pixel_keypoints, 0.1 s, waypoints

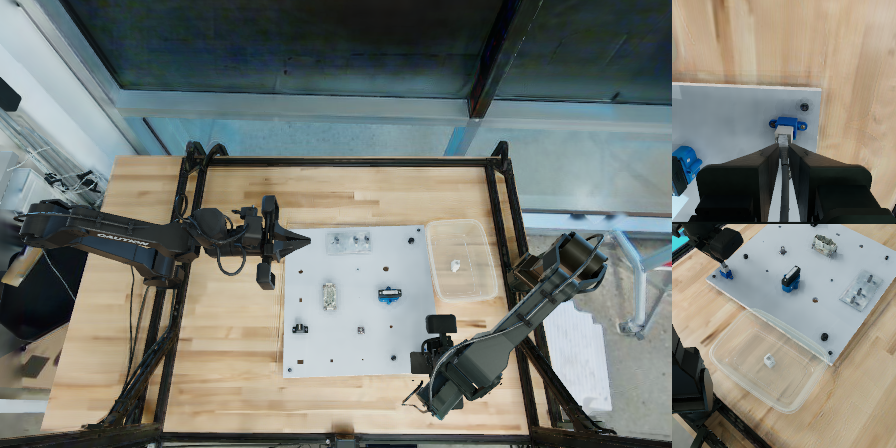R 218 301 890, -13 24 96, 2 97 -24, 8. Camera 1025, 0 -41 -91

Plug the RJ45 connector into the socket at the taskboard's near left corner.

R616703502595692500596705501
